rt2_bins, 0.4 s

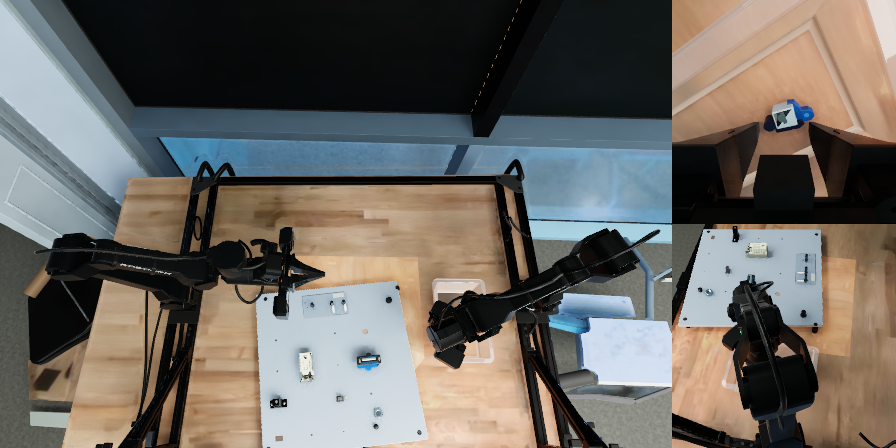R 200 88 18, 0 0 -100, 51 86 0, 42. Camera 489 262 1089, 2 -41 -91, -100 -2 -1

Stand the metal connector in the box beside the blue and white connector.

0 131 130 178 128 128 129 120
